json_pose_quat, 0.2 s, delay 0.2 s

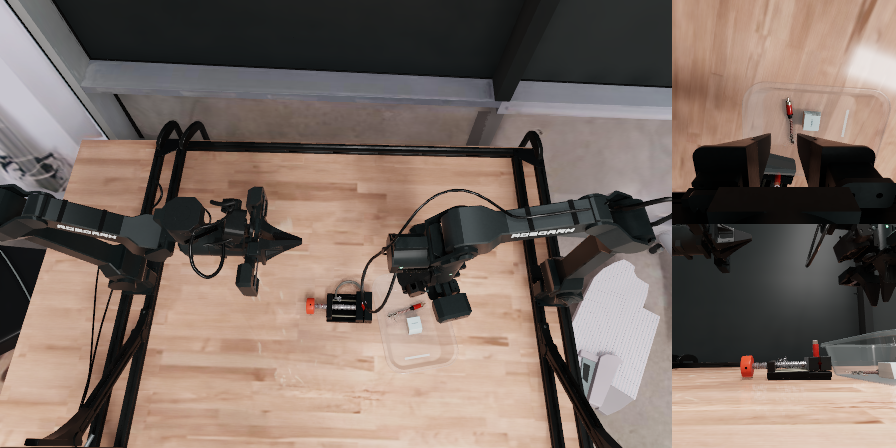R 284 26 144, 2 0 -100, -26 97 0, 25. Camera 460 326 1039, 2 -43 -90, -100 -3 0
{"arm": {"position": [0.284, 0.026, 0.144], "rotation": [0.009, -0.132, 0.991, 0.000], "gripper": 0.025}}

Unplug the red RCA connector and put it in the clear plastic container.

{"arm": {"position": [0.282, 0.025, 0.149], "rotation": [0.009, -0.133, 0.991, 0.001], "gripper": 0.024}}
